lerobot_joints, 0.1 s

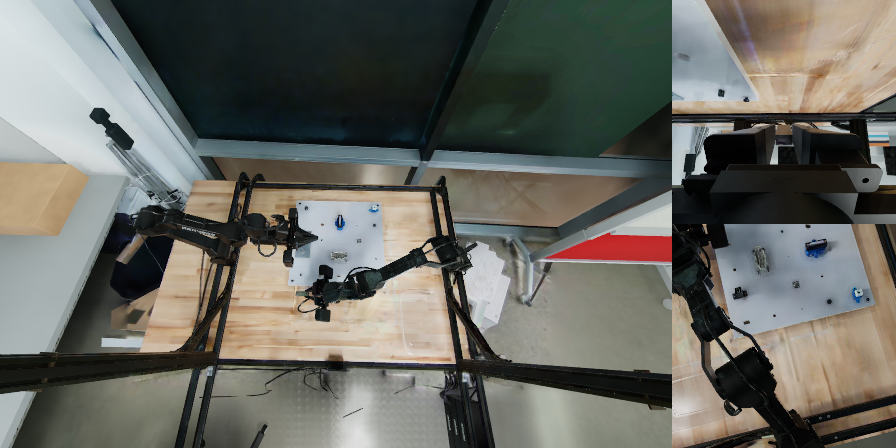R joints 20 125 84 6 18 12, 570 148 90, 84 -2 -55, 3 100 0, 16. Camera 475 318 1029, 0 -43 -90, -100 -3 1
{"j1.pos": 19.7, "j2.pos": 125.1, "j3.pos": 84.1, "j4.pos": 6.2, "j5.pos": 17.8, "j6.pos": 11.7, "grip.pos": 20}

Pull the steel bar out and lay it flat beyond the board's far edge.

{"j1.pos": 18.5, "j2.pos": 132.3, "j3.pos": 92.4, "j4.pos": 7.4, "j5.pos": 18.0, "j6.pos": 11.0, "grip.pos": 0}
